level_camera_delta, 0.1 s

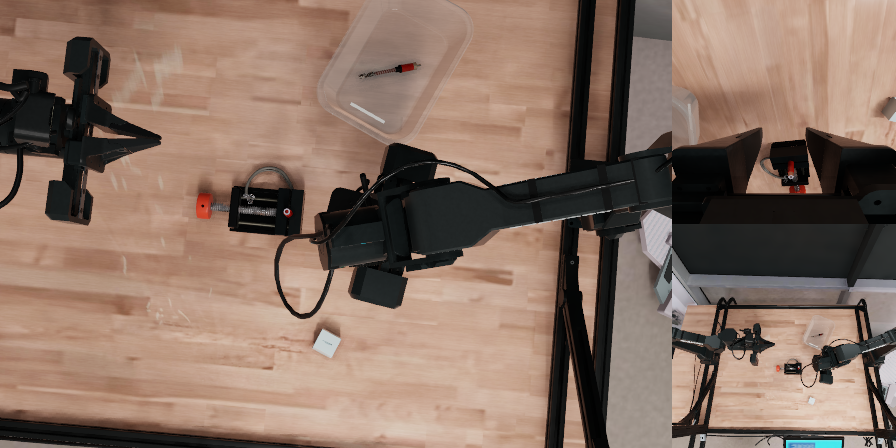R 53 954 70, -19 98 8, -25 3 -97, 41. Camera 1054, 0 100 8, 100 0 0

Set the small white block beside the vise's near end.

R492504464500508504501
